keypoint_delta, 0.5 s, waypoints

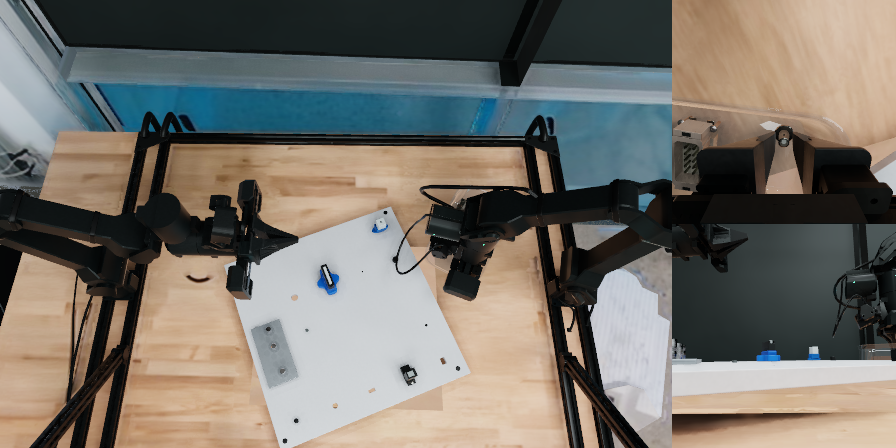R 260 982 354, 0 100 0, -38 0 -93, 15. Camera 1014, -1 91 42, 100 1 0

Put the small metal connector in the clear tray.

R500508500494500486506500514
